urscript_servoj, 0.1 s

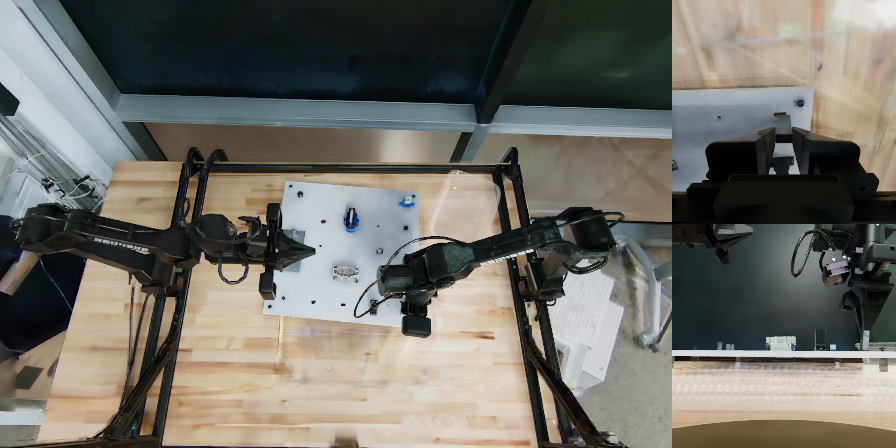R joints 7 98 64 -48 -5 12, 321 57 76, 12 10 -99, 8 99 11, 16. Camera 483 297 1044, 1 -42 -91, -100 -2 0
servoj([0.1288, 1.7164, 1.1218, -0.8434, -0.0866, 0.2166])
rq_move(205)

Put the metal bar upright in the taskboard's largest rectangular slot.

servoj([0.1194, 1.6989, 1.1010, -0.8352, -0.0874, 0.2025])
rq_move(255)
